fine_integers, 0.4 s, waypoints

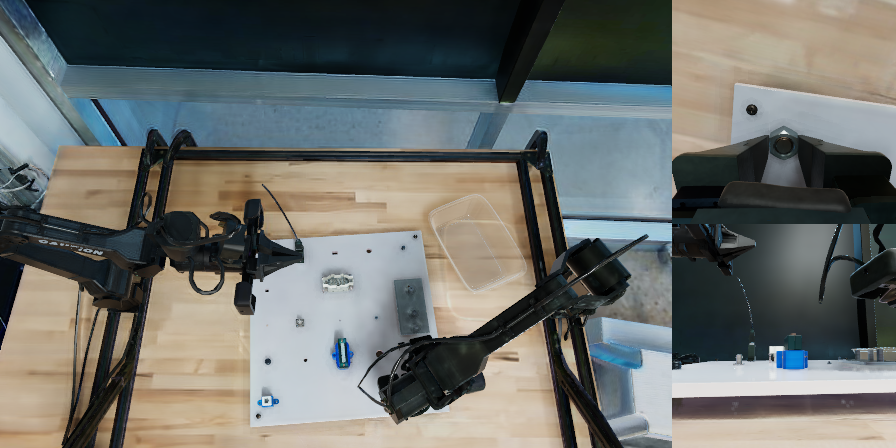R 305 176 44, 0 2 -100, 98 21 0, 23. Camera 480 297 1044, -1 -43 -90, -100 1 1
30501,17640,4445,-19639,-24362,-223,2318

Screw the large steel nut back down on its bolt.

30496,17543,4247,-26520,-16379,-169,0
